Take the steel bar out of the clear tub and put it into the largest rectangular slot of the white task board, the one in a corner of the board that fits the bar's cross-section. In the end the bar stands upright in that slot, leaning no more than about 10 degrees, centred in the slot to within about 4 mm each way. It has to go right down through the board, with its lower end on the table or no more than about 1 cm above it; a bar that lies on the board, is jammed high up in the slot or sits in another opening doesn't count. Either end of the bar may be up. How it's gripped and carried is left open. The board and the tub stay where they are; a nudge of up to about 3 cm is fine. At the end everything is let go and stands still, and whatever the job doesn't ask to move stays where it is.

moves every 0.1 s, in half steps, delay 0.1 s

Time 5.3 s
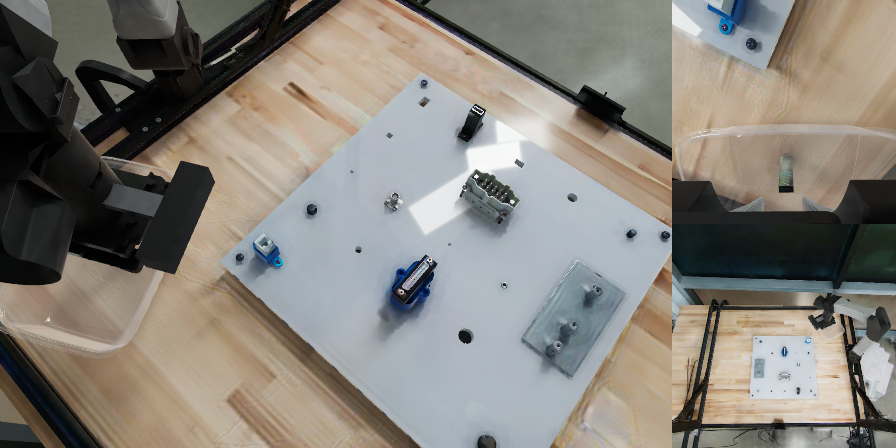C564 R437620304500600503473503404038

R504522493
R504520493
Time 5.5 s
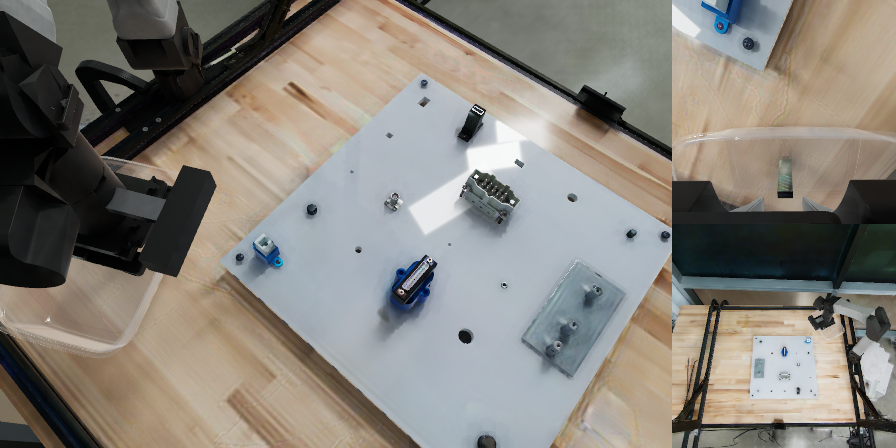C564 R437621304500600503473503404038

R504520493
R504516493
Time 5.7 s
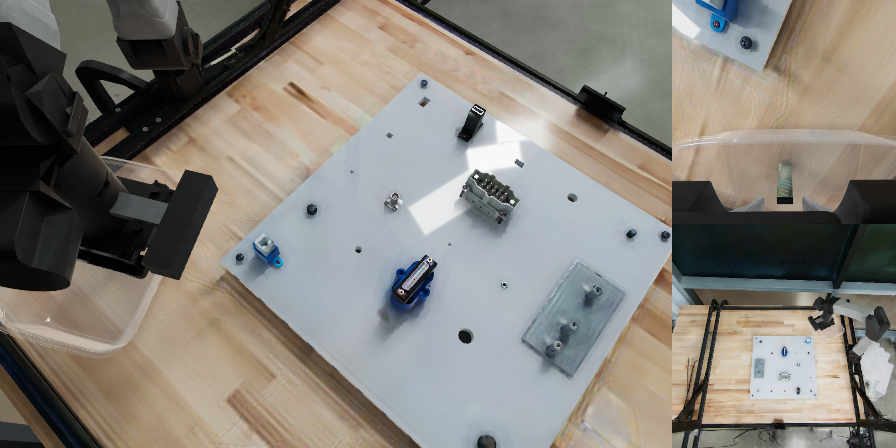C564 R437623304500600503473503404038

R504510496
R504504496
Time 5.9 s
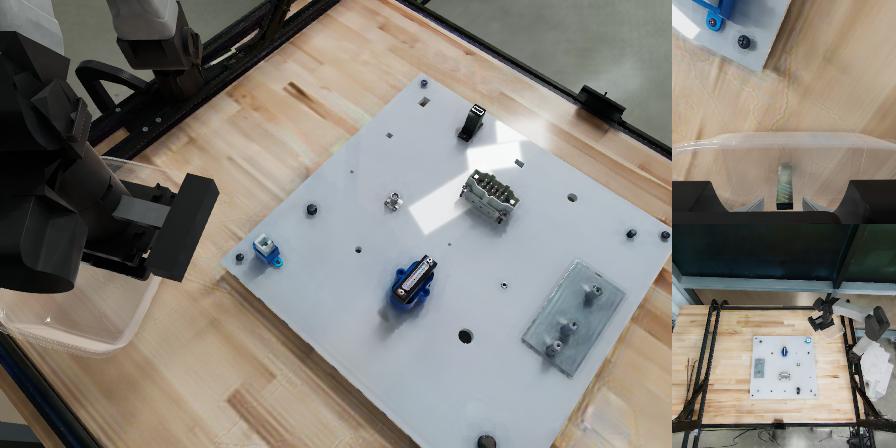C564 R437624304500600503473503404038

R504502496
R504500496
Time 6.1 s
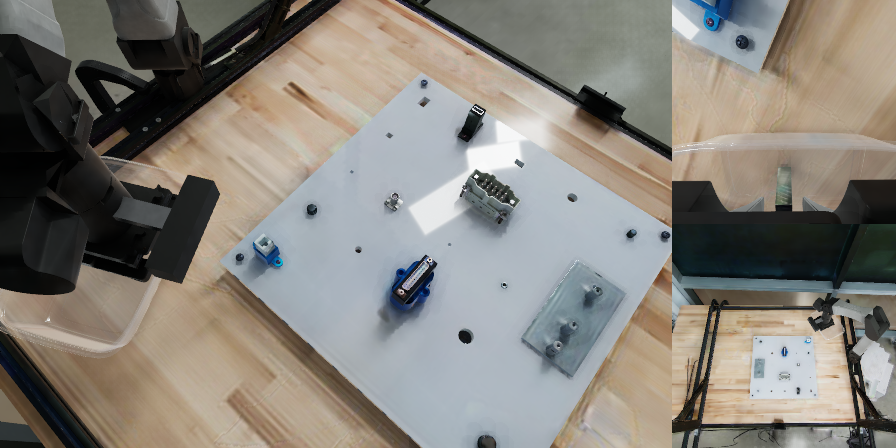C564 R437625304500600503473503404038

R504500496
R504500499
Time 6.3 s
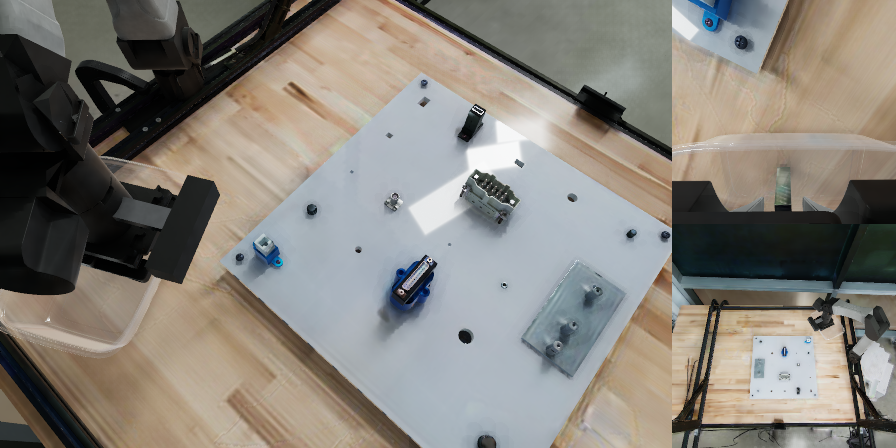C564 R437625303500600502473502404038

R504500499
R504500499
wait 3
R501504501
R500508503
R500508503
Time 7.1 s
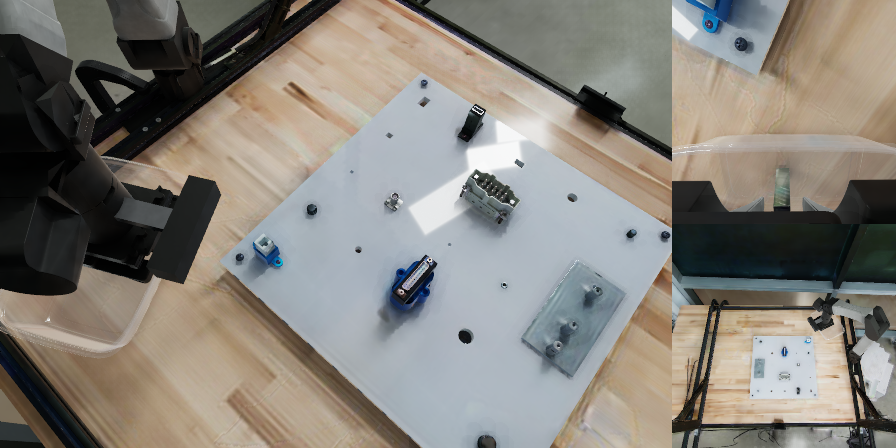C564 R437625303500600502473502404038

R500504503
R499502499
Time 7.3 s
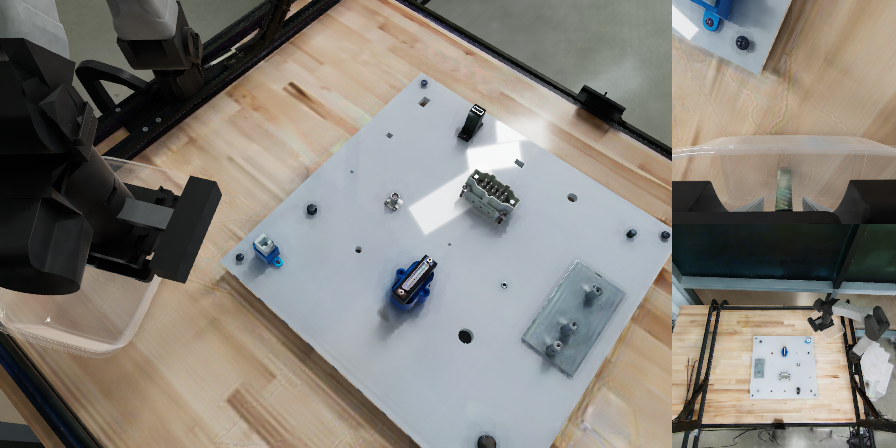C564 R437625304500600503474503404038

hold
hold
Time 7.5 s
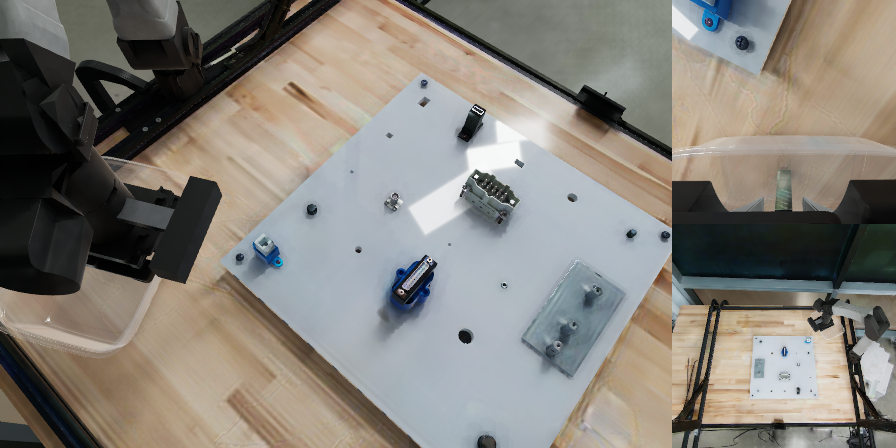C564 R437626303500600502474502404038

hold
hold
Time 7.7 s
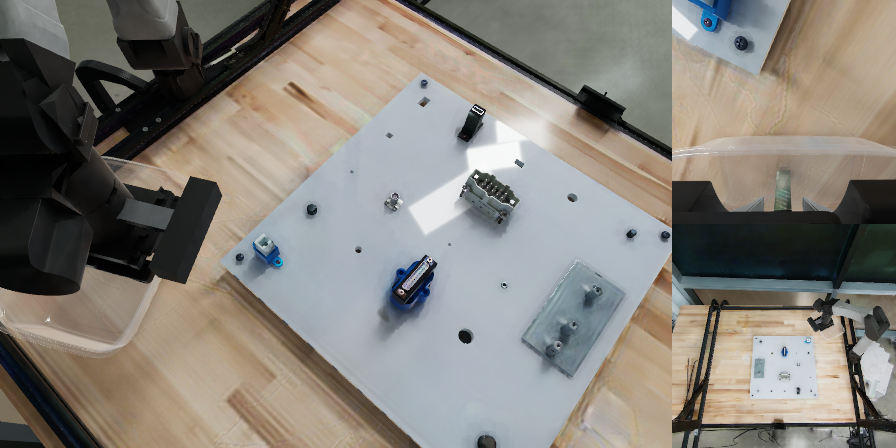C564 R437626303500600502474502404038

R500500500500500500462
R500500500500500500462
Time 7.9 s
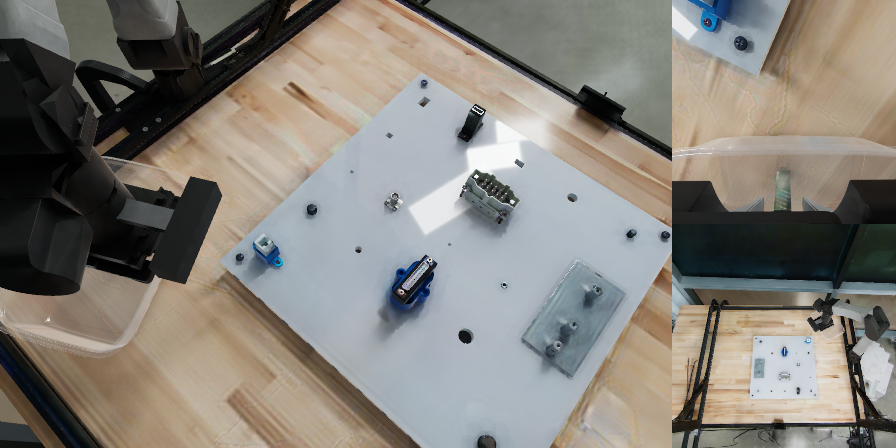C564 R437626303500600502474502404031

R500500500500500500477
R500500500500500500488
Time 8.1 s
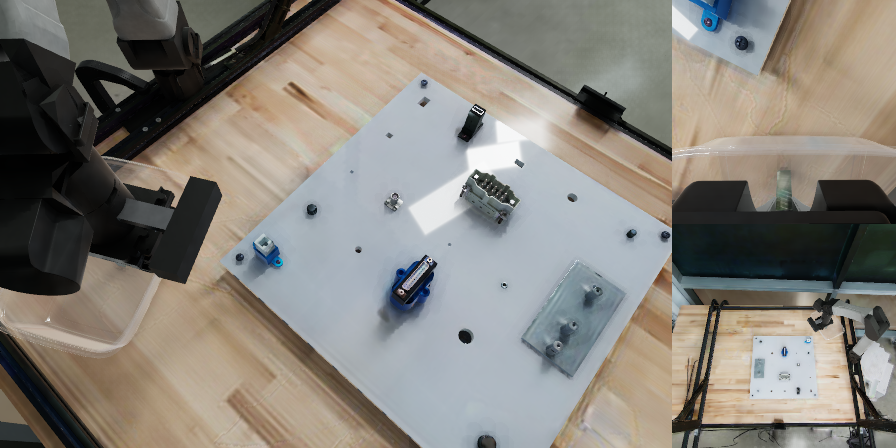C564 R437626303500600502474502404013

R500500500500500500488
R500500500500500500488
R501472501
R504442502
R522406512
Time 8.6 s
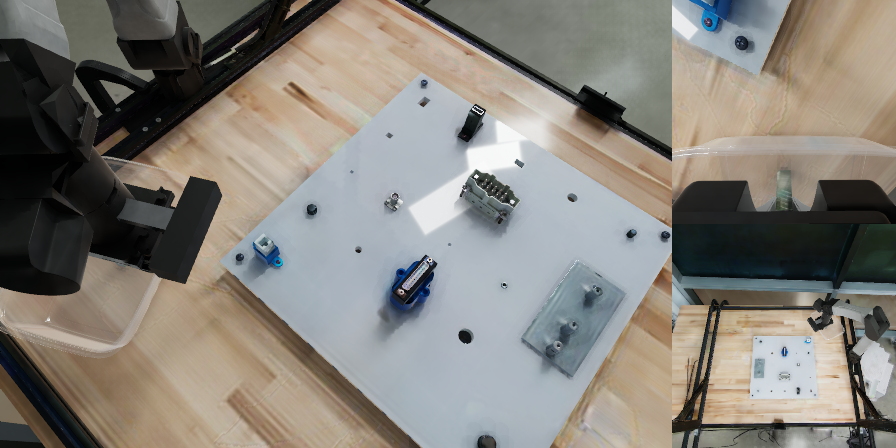C564 R437625304500600503474503404013

R540374520
R560386537496506498490
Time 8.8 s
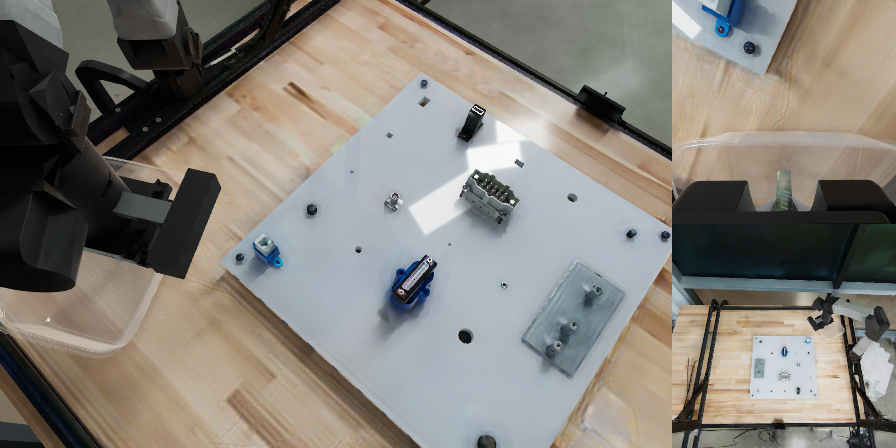C564 R439620303500600503475503403013

R566410556496512498490
R566438567500516497490
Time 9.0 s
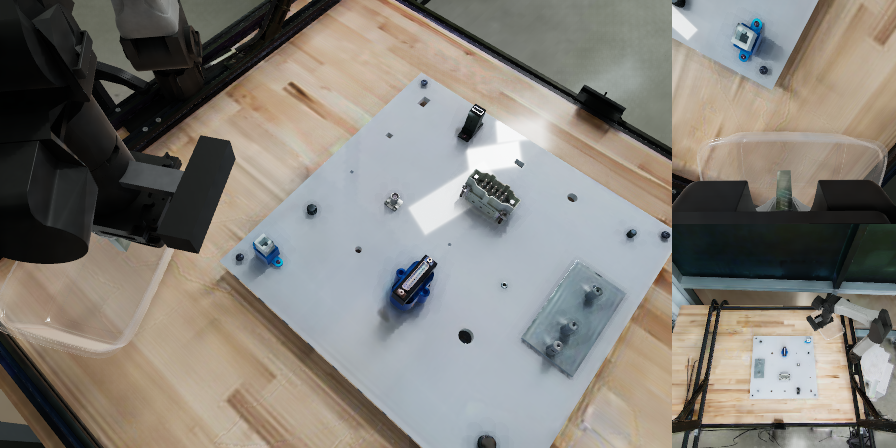C564 R444611304501600499477499403013

R569460567500520497490
R570472563497524497490
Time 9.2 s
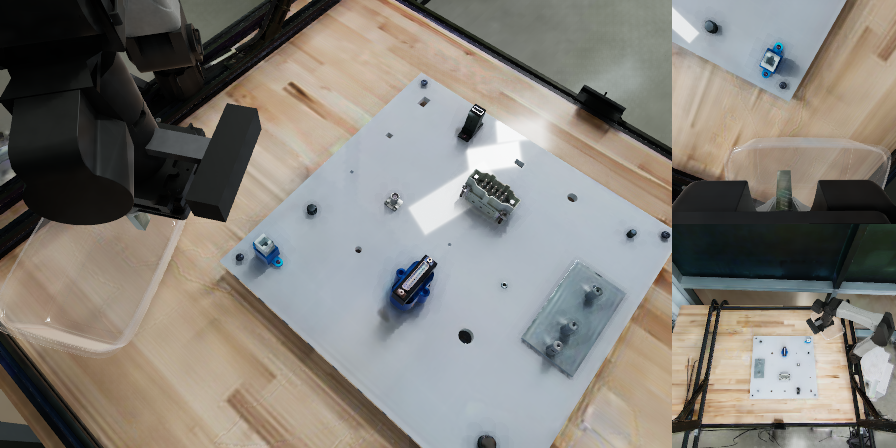C564 R452607309501600499476499403013

R572478562493526496490
R570486563493526496490
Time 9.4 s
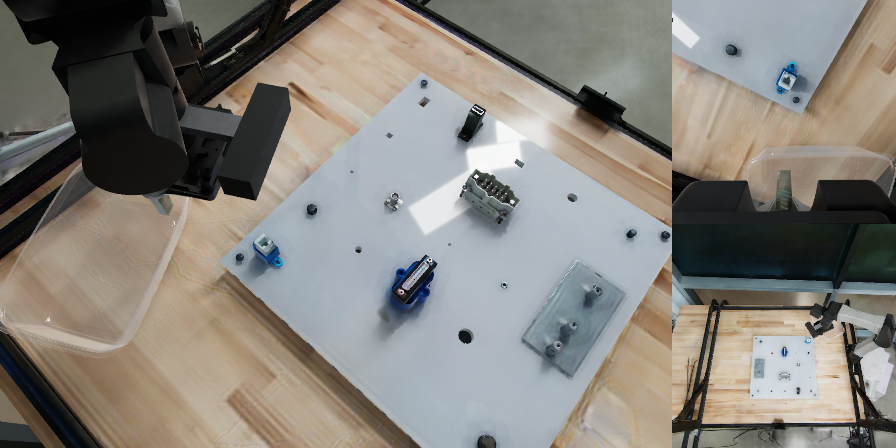C564 R458606313502600497473498404013

R569488562493528496490
R570490555492528494490
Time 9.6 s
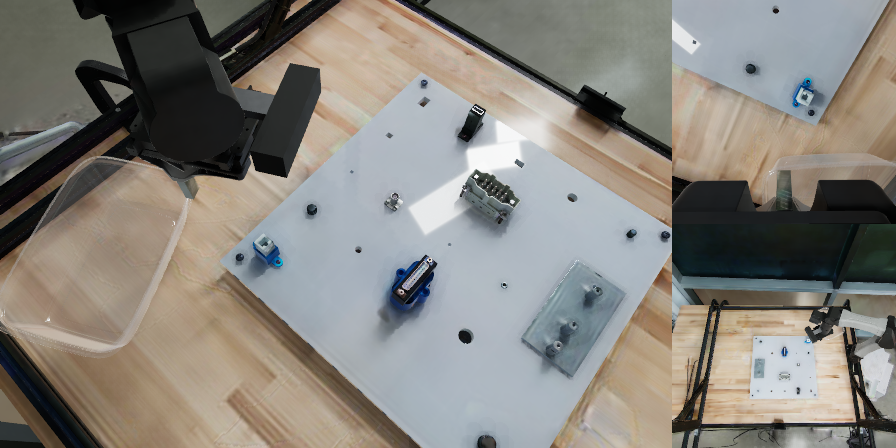C564 R465606318503600497471497404013

R572490550490530495490
R571490546487530495490
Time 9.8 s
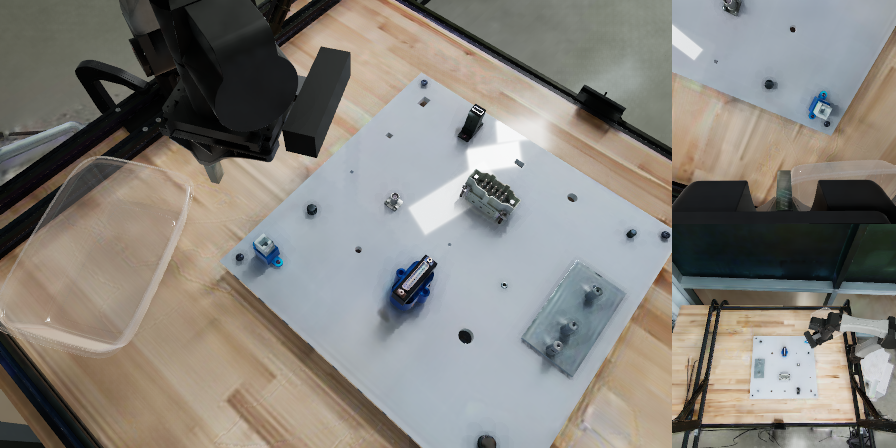C564 R469606321503600496468497405013

R569490545486530494490
R568490543485530495490
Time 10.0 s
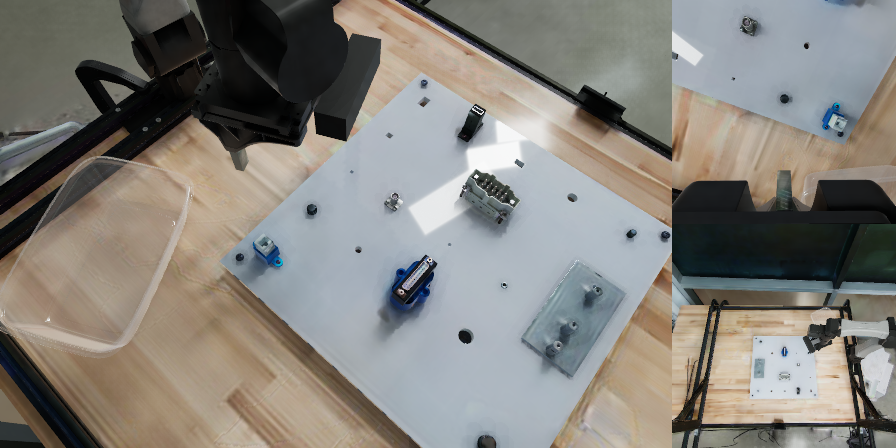C564 R476606326504600495465496406013

R569488542485530495490
R571488541483530494490
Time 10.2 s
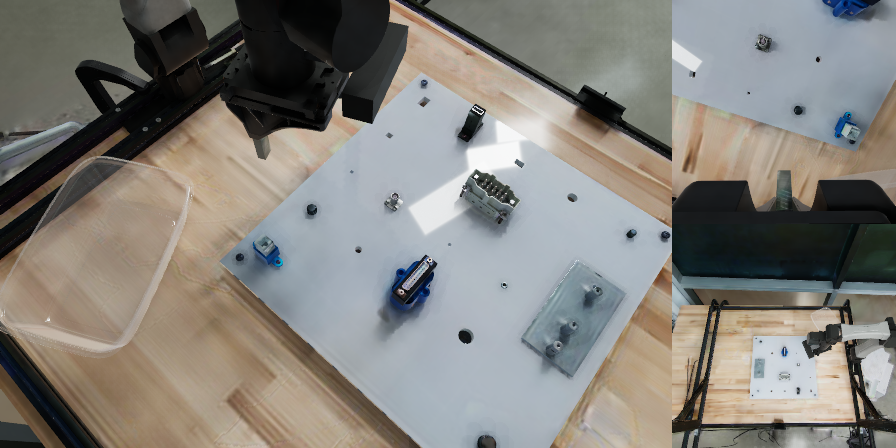C564 R483606331504600492462494408013

R574488535485530492490
R578488531485530492490
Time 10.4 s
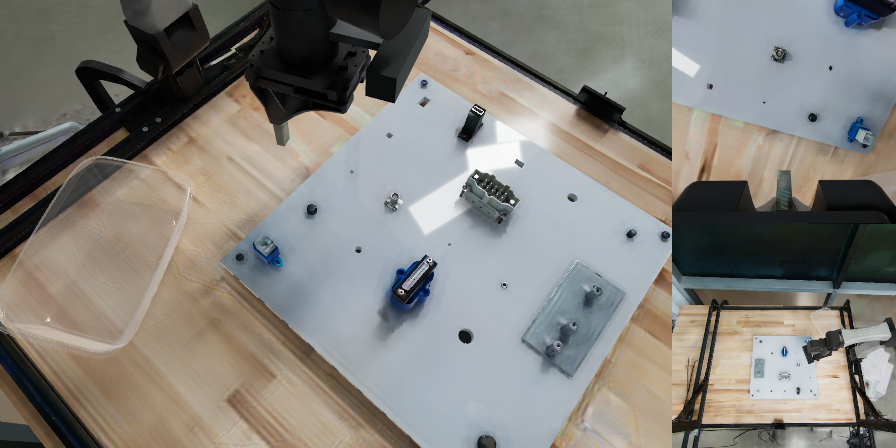C564 R487606334504599490459492409013

R584486528483530491490
R587484528483530491490
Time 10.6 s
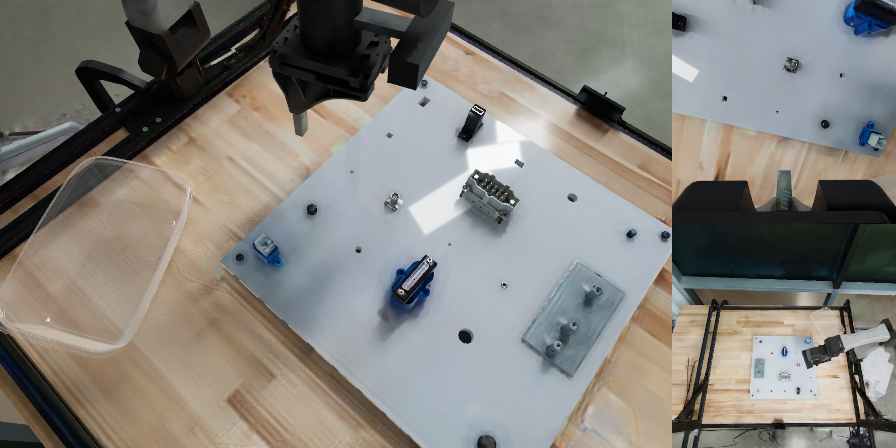C564 R492606338503599488456490411013

R587484531485530490490
R585484530485530490490
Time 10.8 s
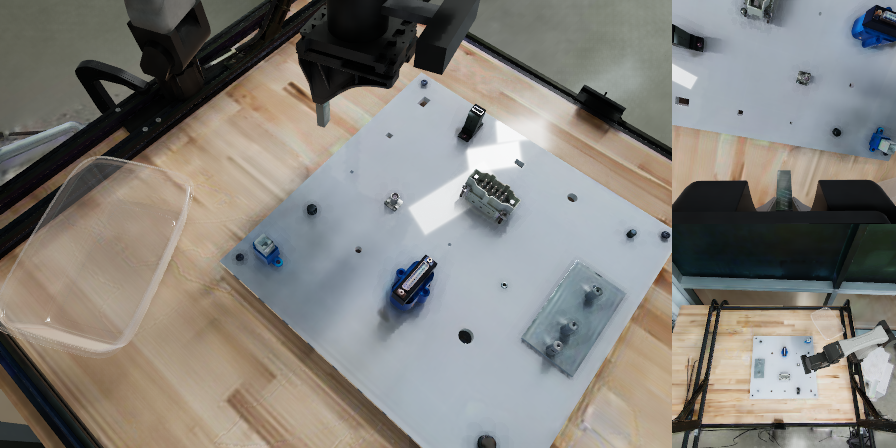C564 R501606342503599484451488413013

R585484532485528490490
R584484534485528490490
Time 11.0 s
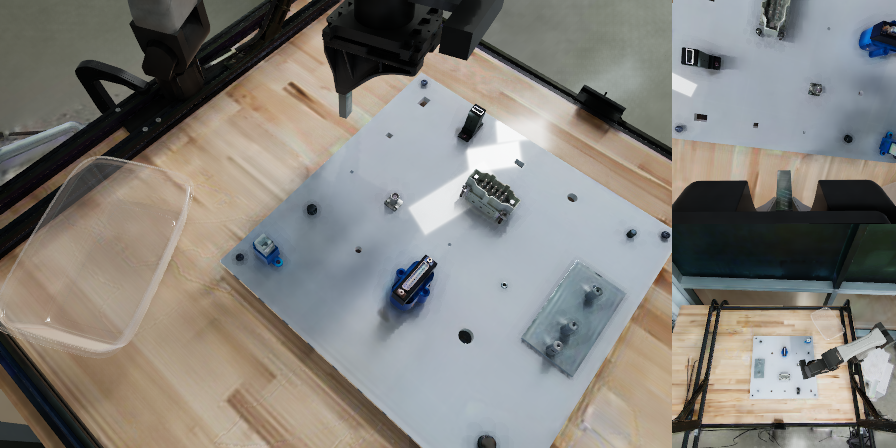C564 R506606345504598482449487415013

R584484534485526490490
R578488534486526491490
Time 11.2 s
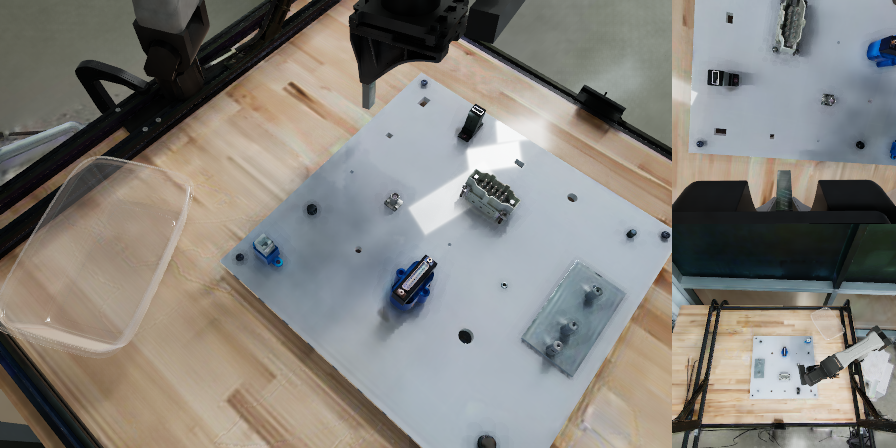C564 R513606348505598480445485418013

R575492534485526492490
R567494530486524494490
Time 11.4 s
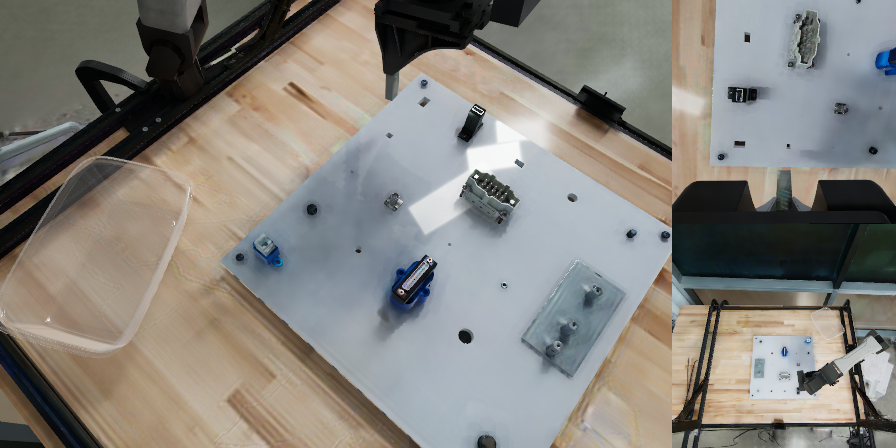C564 R521606353506597476441484421013

R546492520489520497490
R528504509492518497490
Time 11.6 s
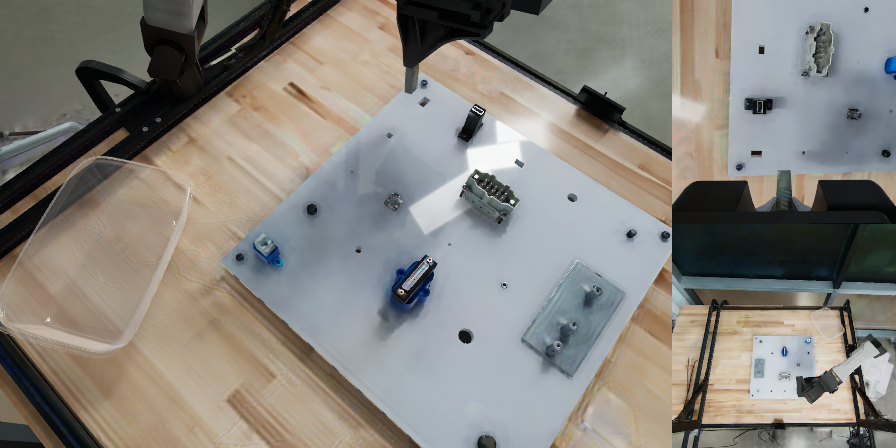C564 R525607355506596474439483422013

R513512502493514498490
R510518499493510498490
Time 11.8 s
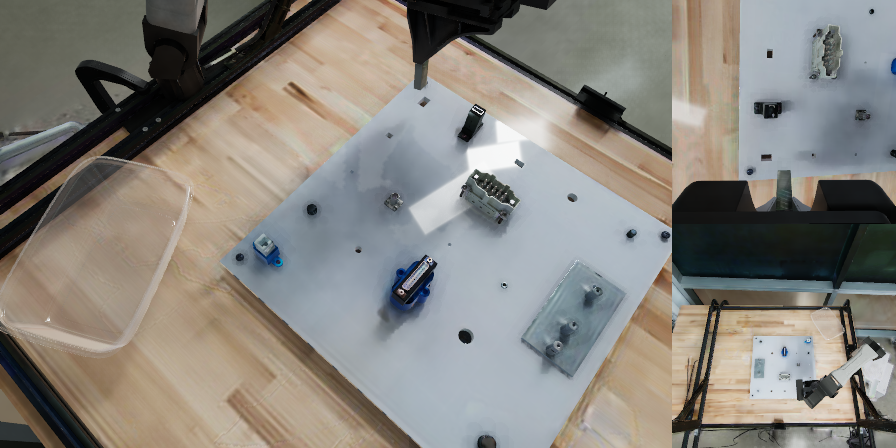C564 R527608357506596473437483424013

R513522499493508498490
R513524499494506500490
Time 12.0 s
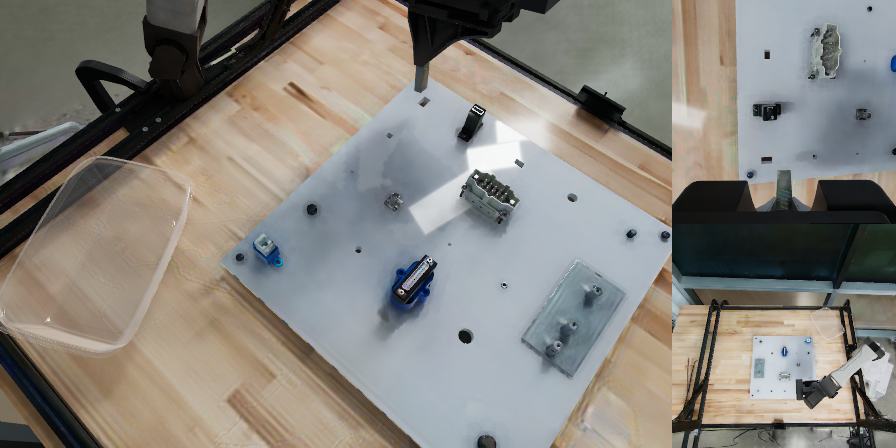C564 R528610357505596472435482426013

R513522499496506498490
R511518500494506497490
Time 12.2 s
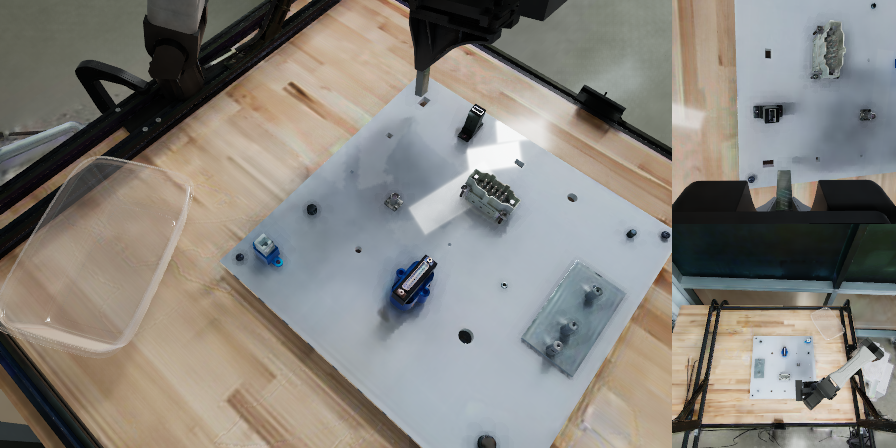C564 R528611357505596472435482426013

R510516499494506497490
R510516499494504497490
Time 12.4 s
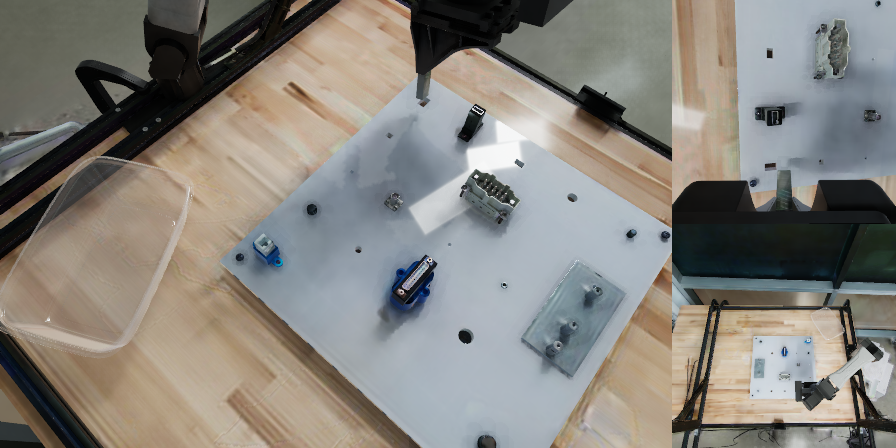C564 R529613358505596472435482427013

R510514499496504498490
R507510496
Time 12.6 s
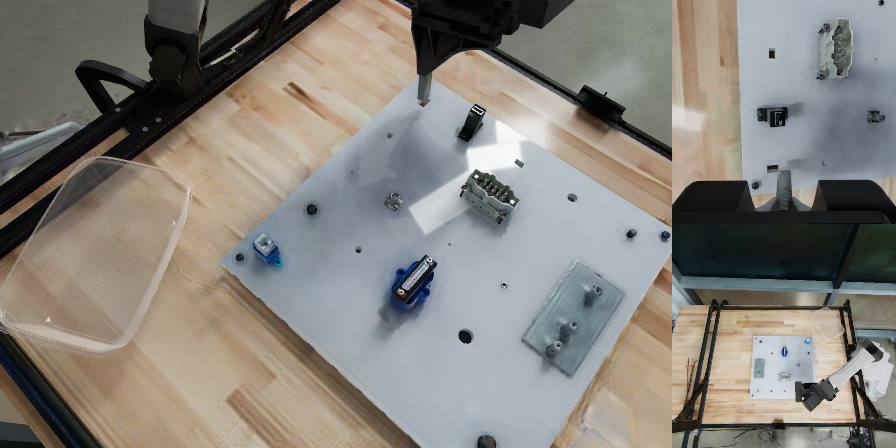C564 R529614358505596472434482427013

R504504496
R504502496
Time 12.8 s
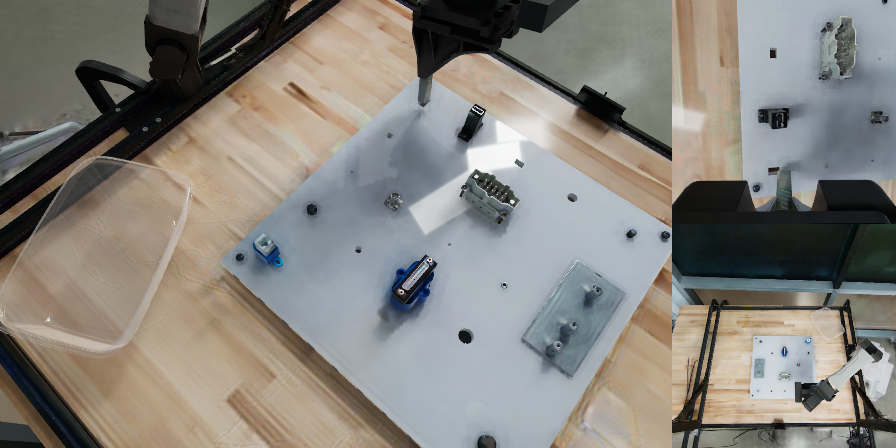C564 R530615358505596472434482427013

R502500496
hold
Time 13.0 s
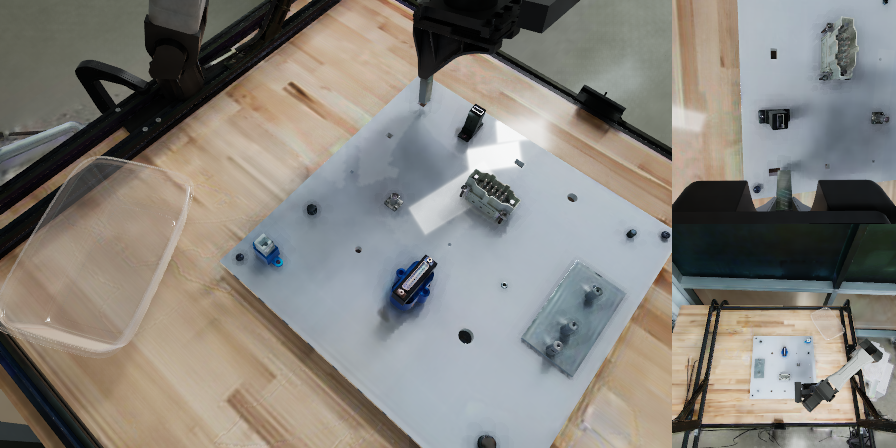C564 R530615358505596471434482427013

hold
hold
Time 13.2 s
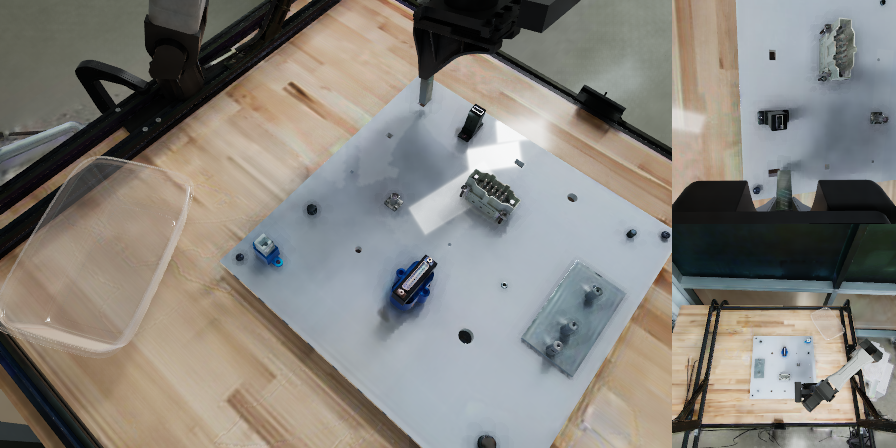C564 R530615358505595471434482428013

hold
hold
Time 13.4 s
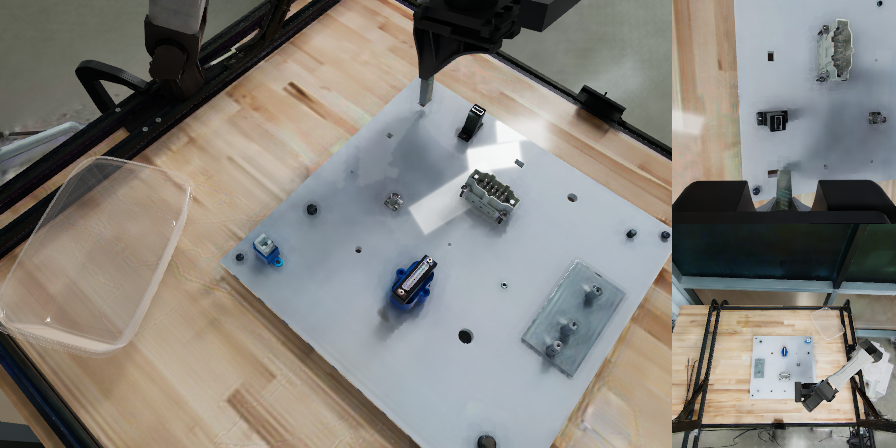C564 R530615357505595470433481428013

hold
R504502504
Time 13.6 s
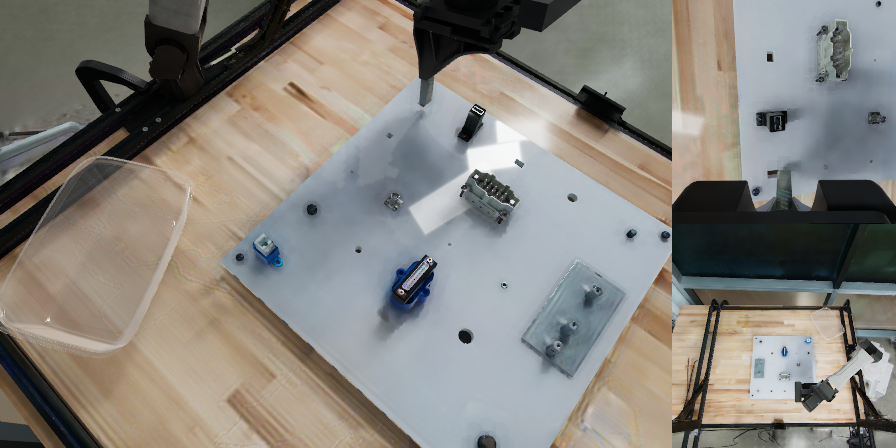C564 R530615357505595470433481428013

R507504510500496500490
R508508509
R508508506
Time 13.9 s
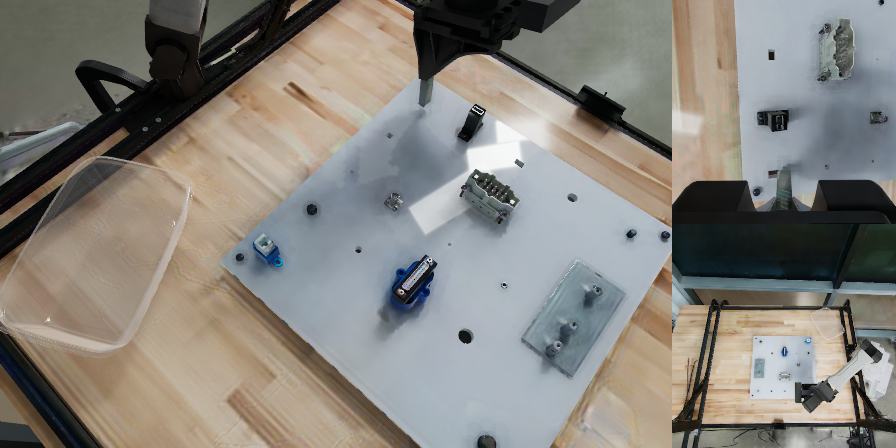C564 R530616358505595470434480428013

R507510502500498500490
R506514500500500503490
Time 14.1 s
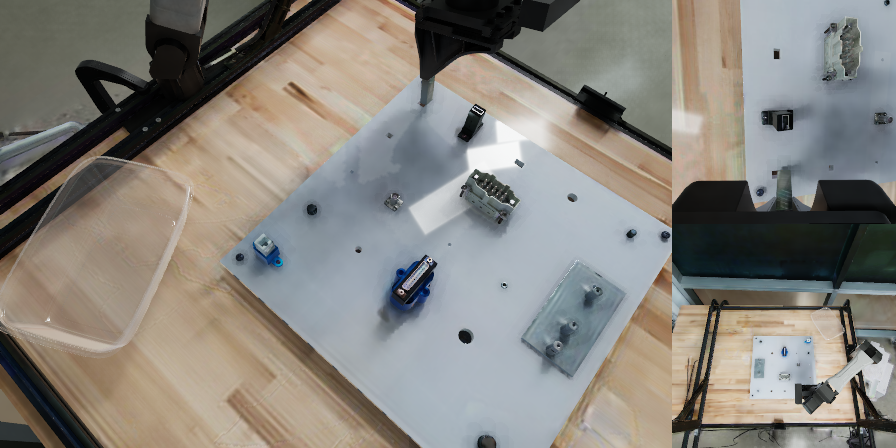C564 R531617359505595470434480427013

R503516500
R501516501501500504490
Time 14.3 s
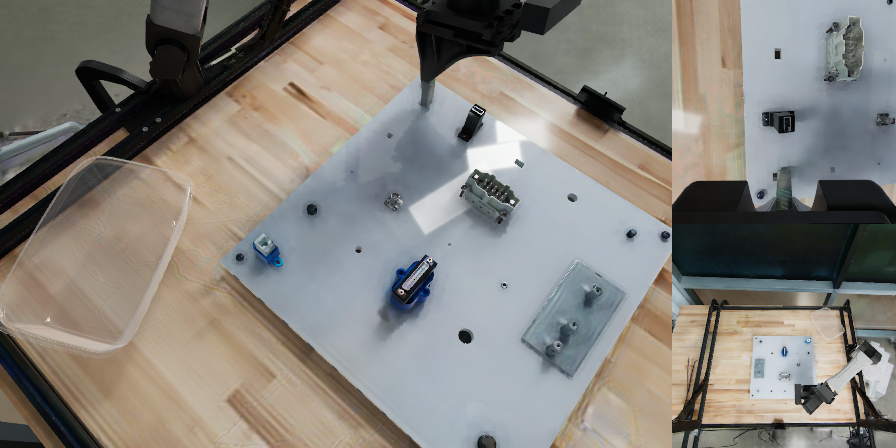C564 R531618359504595469434480427013

R498510507501498504490
R495512510501496507490
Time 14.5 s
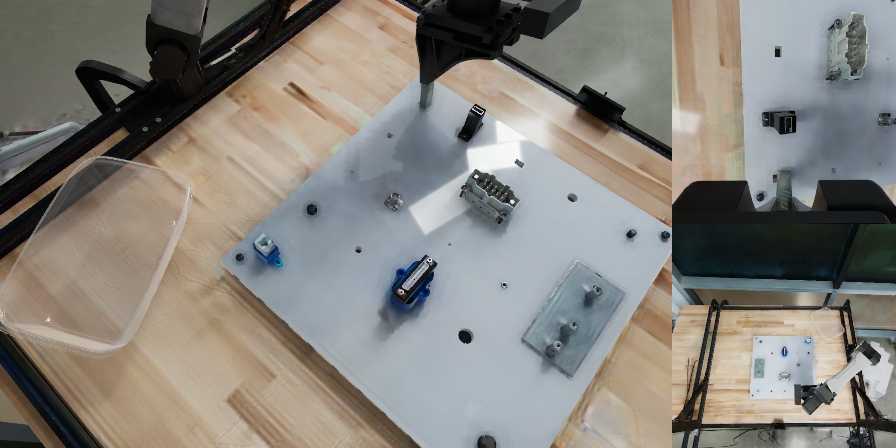C564 R531618359503595469435479427013

R491514517501494510490
R486514524502492511490
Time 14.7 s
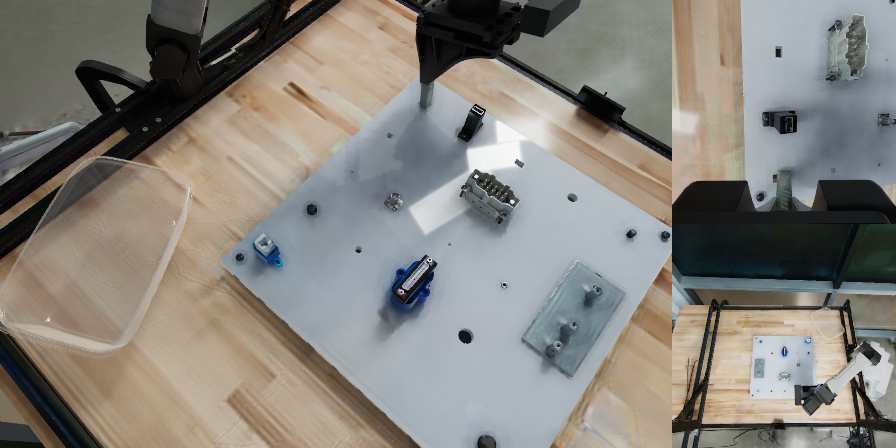C564 R531618359503595468435478427013

R486514535505490511490
R486514543508488512490
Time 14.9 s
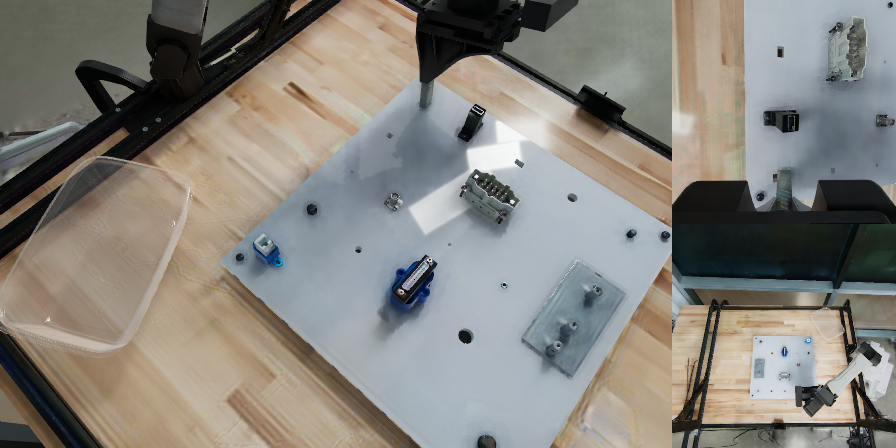C564 R531619359503594466437475426013

R491514546508488509490
R493510548510488507490
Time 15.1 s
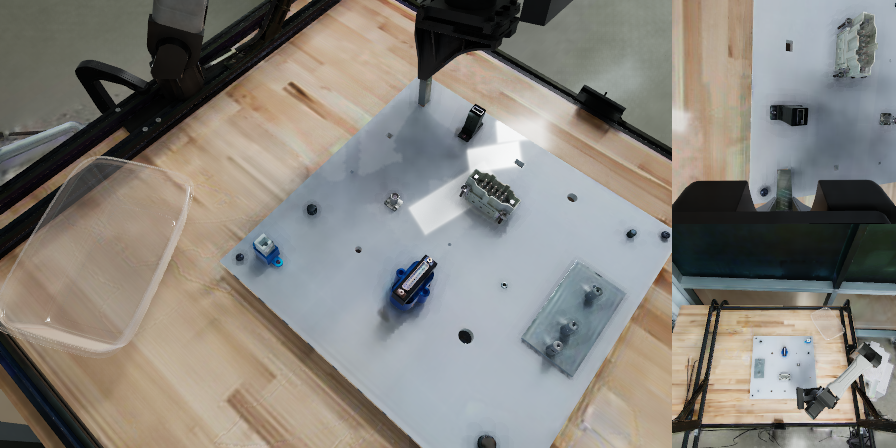C564 R531619361503594465439473425013

R492508544518498505490
R493508539525506501490
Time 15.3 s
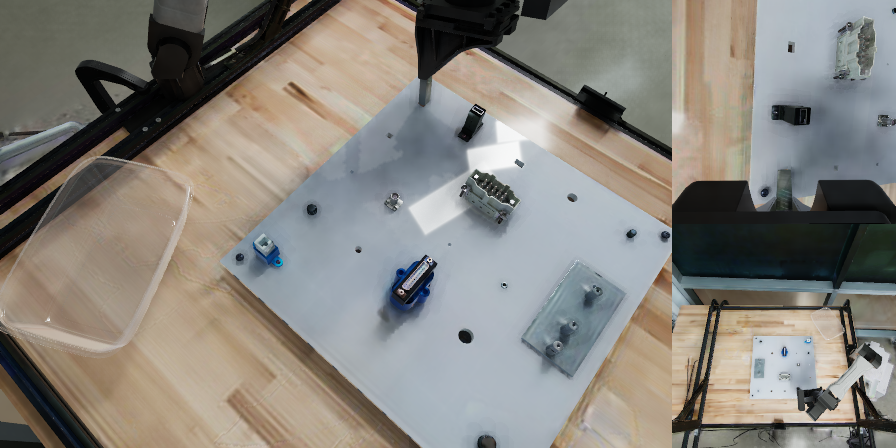C564 R531619361503593462441471425013

R493510539533514500490
R495510538537522498490
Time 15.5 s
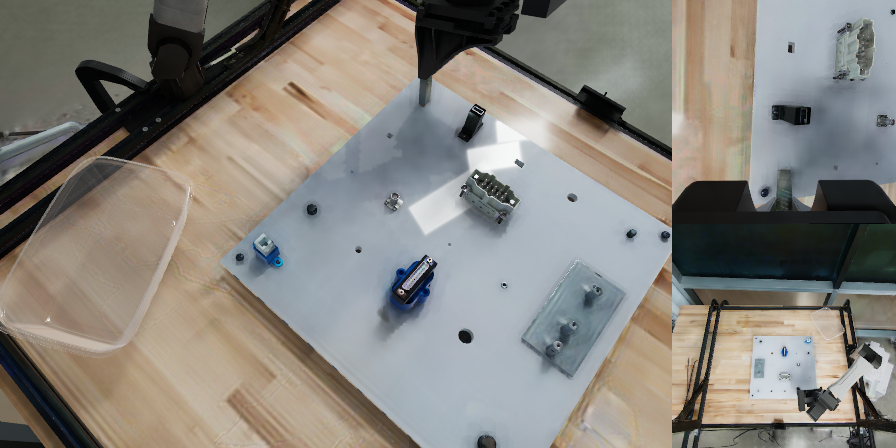C564 R531619361503592462440471425013

R496510531547518500490
R499512523555512500490
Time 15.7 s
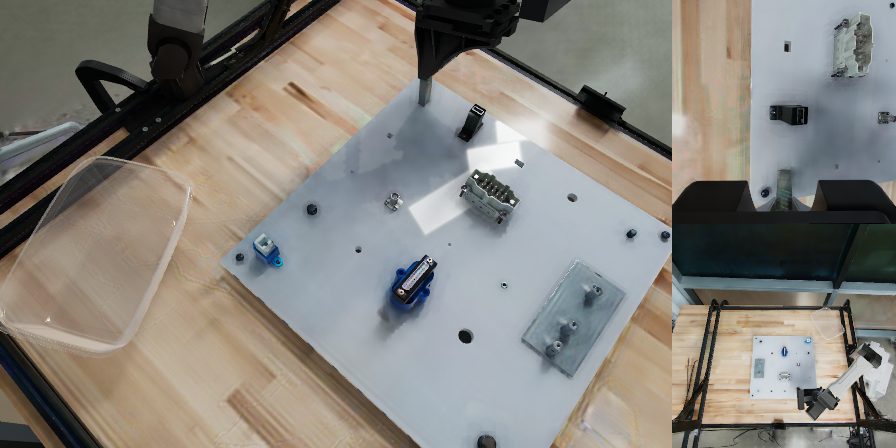C564 R531619361502593464437474427013

R501516513559506502490
R503518506555500503490
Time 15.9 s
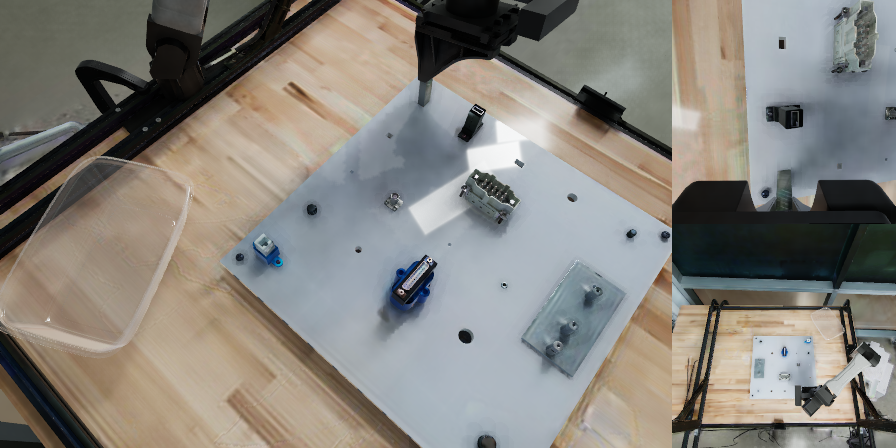C564 R531620360501596474433481428013

R504518507545496504490
R504520504534494504490
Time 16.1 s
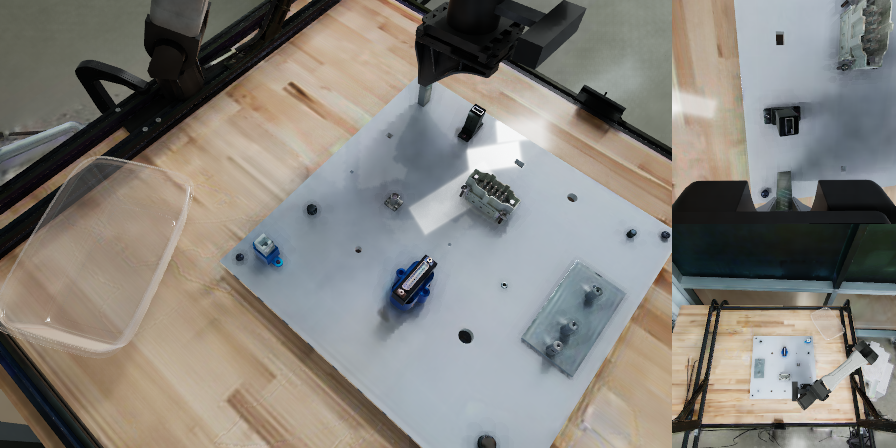C564 R531620359501599485432490428013

R503522503528494504490
R503522500524496502490
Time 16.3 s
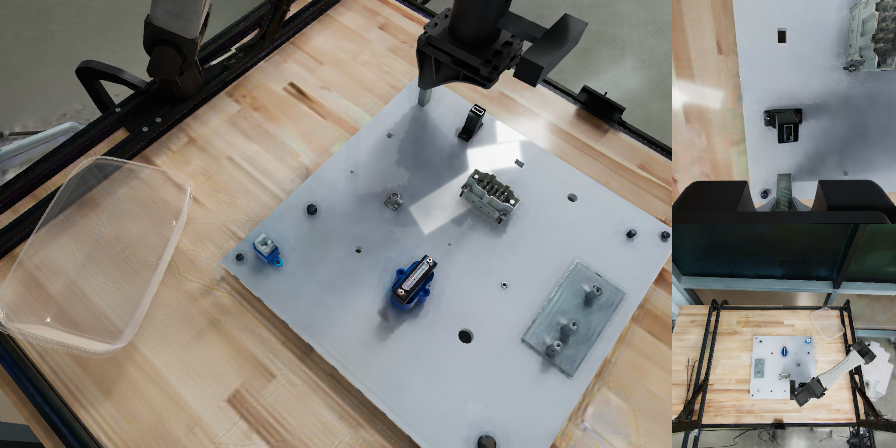C564 R531621359500600491432494427013

R503520500520496501490
R503512500516496499490
